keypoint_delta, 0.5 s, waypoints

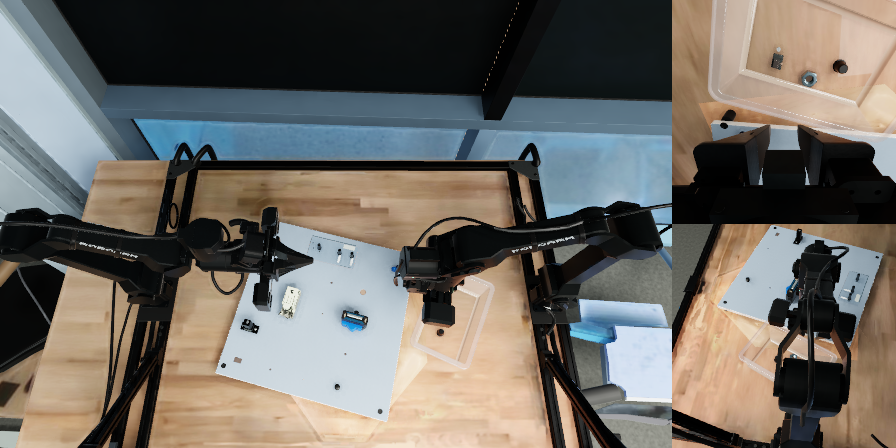R 199 956 298, -12 99 2, -14 1 -99, 26. Camera 1046, -1 90 43, 100 1 0

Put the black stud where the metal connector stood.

R544513455482497502478496512
